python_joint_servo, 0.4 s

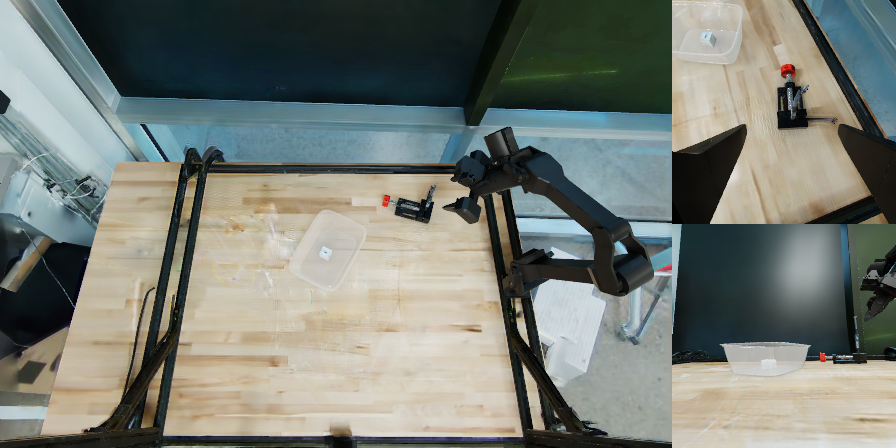R joints -63 66 50 -48 -24 -36, 185 -203 161, 56 -17 -81, -34 -94 -3, 86. Camera 480 303 1055, 0 -42 -91, -100 -1 0
arm.servo_j([-1.094, 1.144, 0.878, -0.834, -0.427, -0.631])
arm.gripper.move(0.086)

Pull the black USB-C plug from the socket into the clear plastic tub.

arm.servo_j([-1.059, 1.277, 0.804, -0.647, -0.432, -0.660])
